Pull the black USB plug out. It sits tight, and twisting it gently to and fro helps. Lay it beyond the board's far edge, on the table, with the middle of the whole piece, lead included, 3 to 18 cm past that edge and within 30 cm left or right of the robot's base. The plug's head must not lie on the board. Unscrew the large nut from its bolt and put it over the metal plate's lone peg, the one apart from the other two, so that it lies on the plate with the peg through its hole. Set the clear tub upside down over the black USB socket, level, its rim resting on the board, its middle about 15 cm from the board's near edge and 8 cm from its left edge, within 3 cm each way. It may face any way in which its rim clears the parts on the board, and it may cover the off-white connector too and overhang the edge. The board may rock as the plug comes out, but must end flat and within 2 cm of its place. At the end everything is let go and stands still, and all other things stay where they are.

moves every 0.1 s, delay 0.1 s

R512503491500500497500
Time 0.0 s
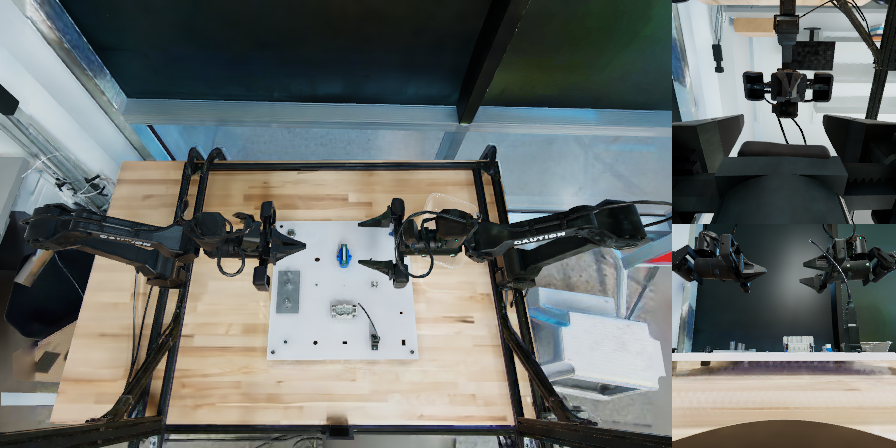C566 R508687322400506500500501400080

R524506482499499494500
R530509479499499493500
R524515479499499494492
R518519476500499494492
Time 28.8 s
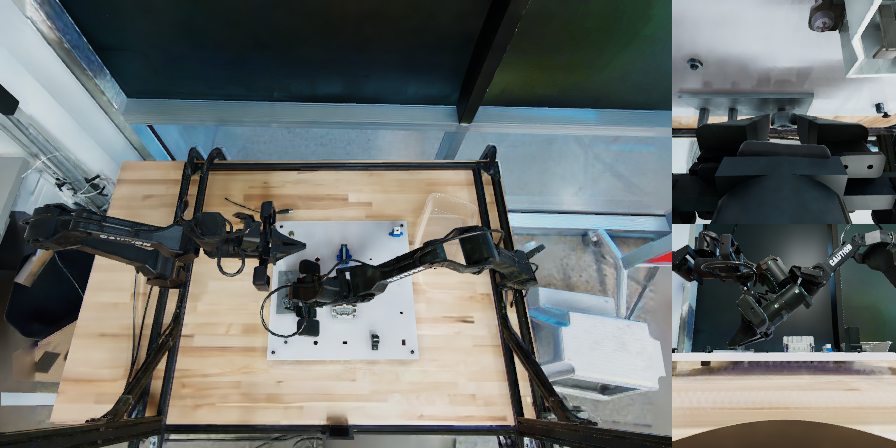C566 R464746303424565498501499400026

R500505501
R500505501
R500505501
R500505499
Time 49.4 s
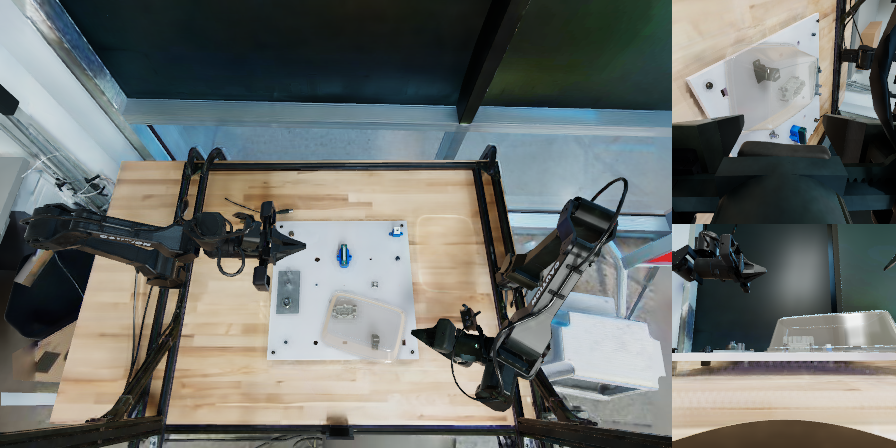C566 R543720278419554524448416514080

hold
hold
hold
hold
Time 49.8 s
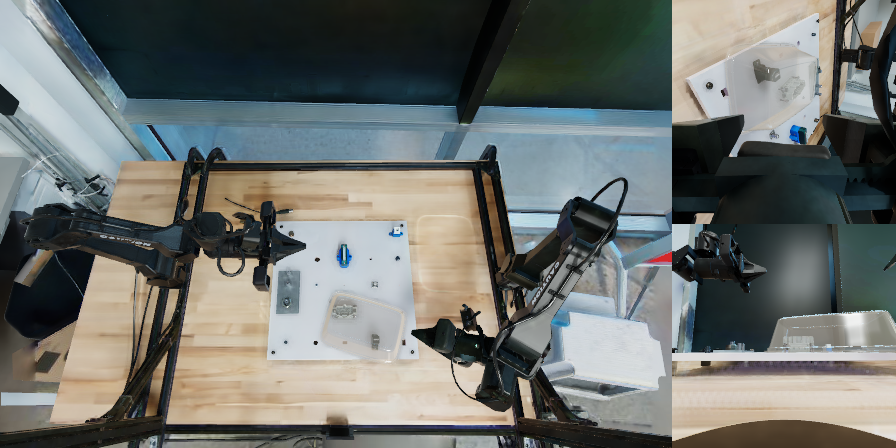C566 R543720278419554524448416514080

done
